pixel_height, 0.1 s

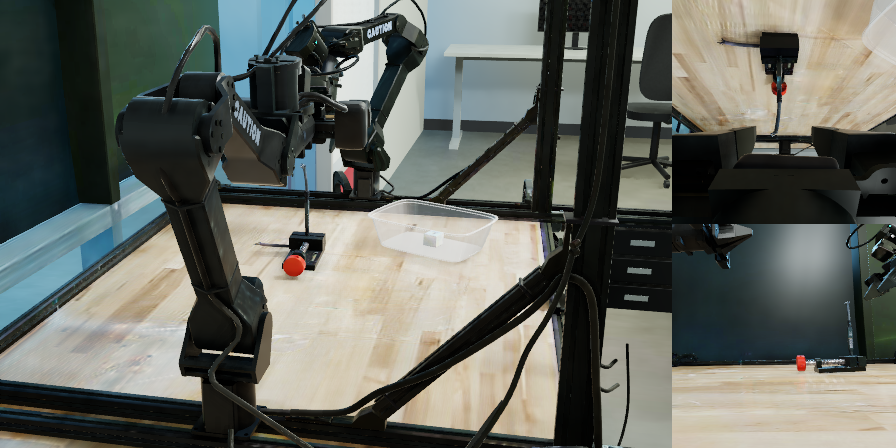R -36 307 1441, -9 68 -73, 99 -1 -12, 52. Camera 489, 0 30 95, 100 0 0

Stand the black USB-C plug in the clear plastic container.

R314157161512499499496
